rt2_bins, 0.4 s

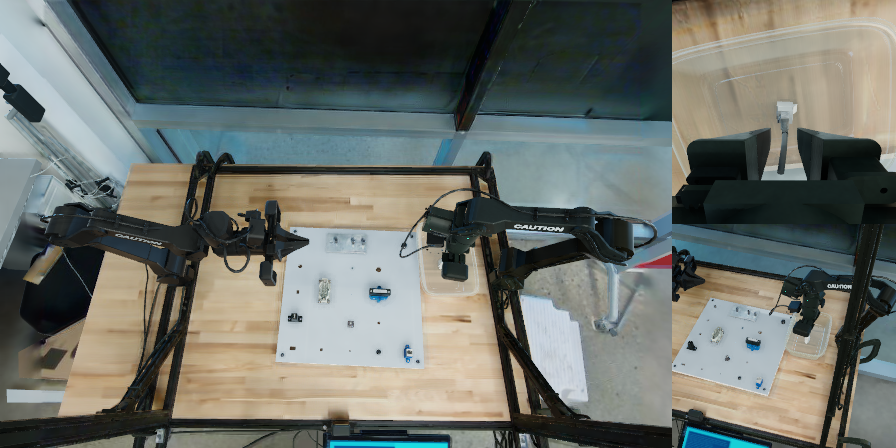R 163 -49 82, 0 0 -100, 15 99 0, 23. Camera 470 306 1026, 0 -43 -91, -100 -2 0

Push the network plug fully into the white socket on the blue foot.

0 128 129 118 128 128 128 183
